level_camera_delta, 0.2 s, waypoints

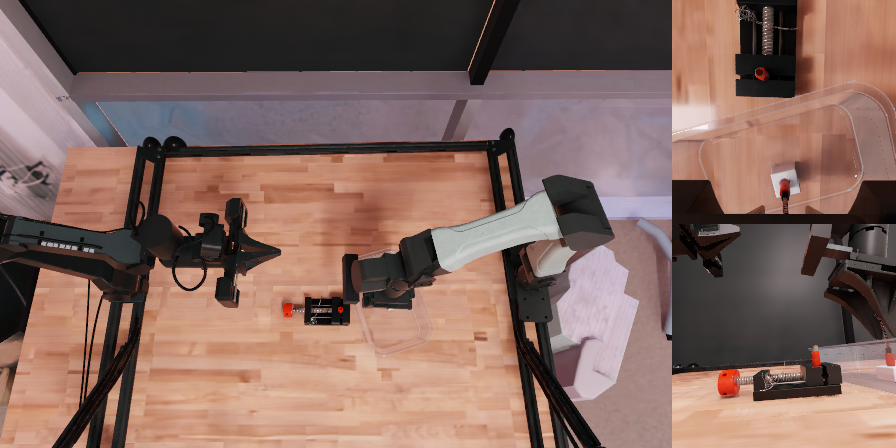R 135 1006 255, -22 98 0, -1 0 100, 35. Camera 1081, 1 92 38, 100 -1 0

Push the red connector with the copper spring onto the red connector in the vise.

R498508500500501502499
